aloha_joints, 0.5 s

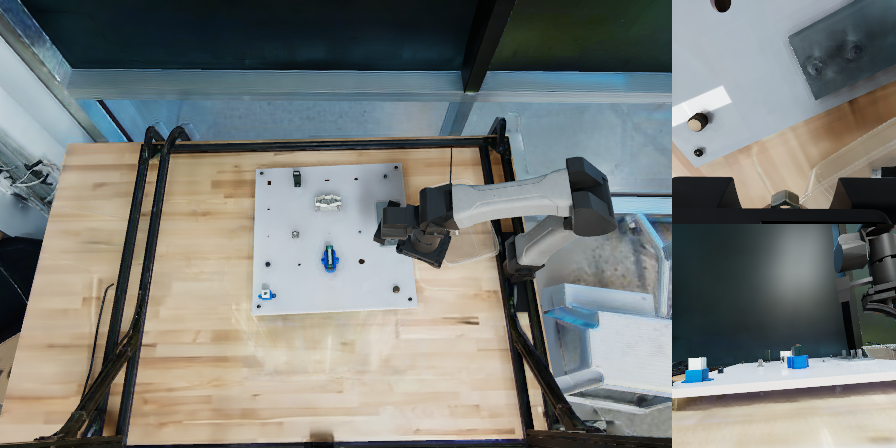R joints -4 86 62 -68 0 20, 199 0 88, -4 0 -100, -42 -91 2, 20. Camera 423 319 1069, 0 -39 -92, -100 1 -1
[-0.074, 1.498, 1.075, -1.185, 0.003, 0.356, 0.28]

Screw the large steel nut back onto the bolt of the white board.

[0.108, 1.697, 1.314, -1.189, 0.000, 0.097, 0.00]
